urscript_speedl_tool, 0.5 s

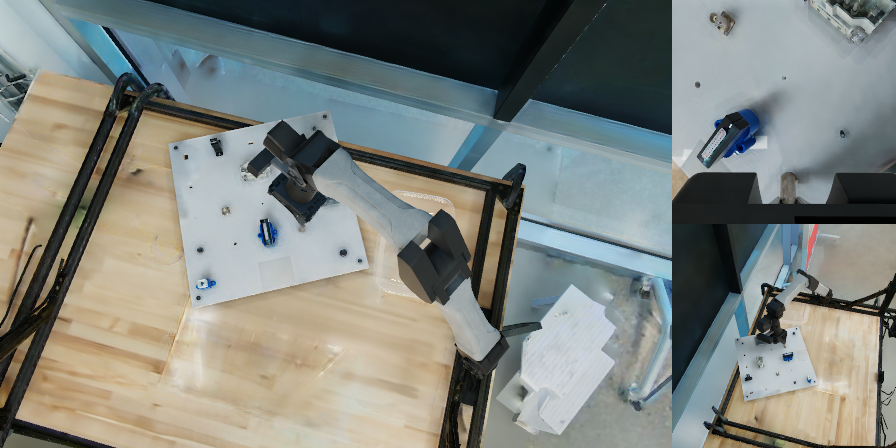R -62 875 229, -32 94 -13, 56 30 77, 13. Camera 945, 0 97 25, 100 0 0

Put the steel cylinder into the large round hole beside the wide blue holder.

speedl(in_tool([-0.001, 0.001, -0.001, -0.01, 0.00, 0.00]), a=5)
rq_move(255)
